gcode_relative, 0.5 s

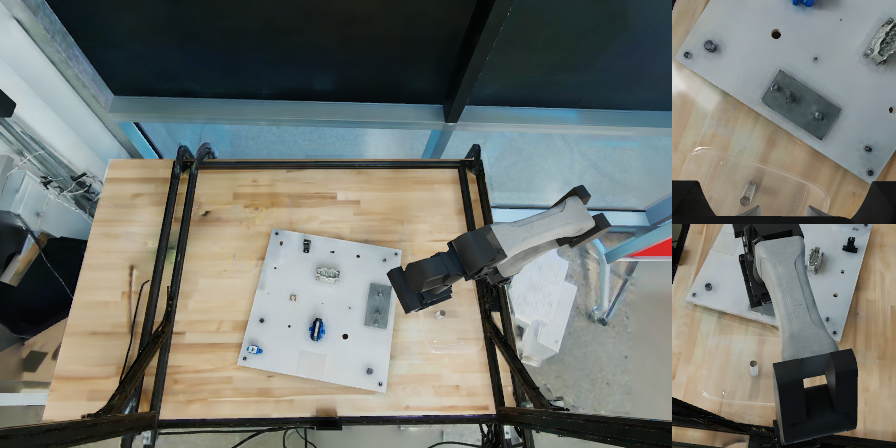R 227 77 172, 29 11 -95, 37 -93 1, 40. Camera 460 293 1065, -2 -40 -92, -100 1 2

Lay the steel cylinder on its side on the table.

G91 G1 X-29.1 Y21.1 Z-30.4 A-4.0 B10.6 C6.1 S40.3
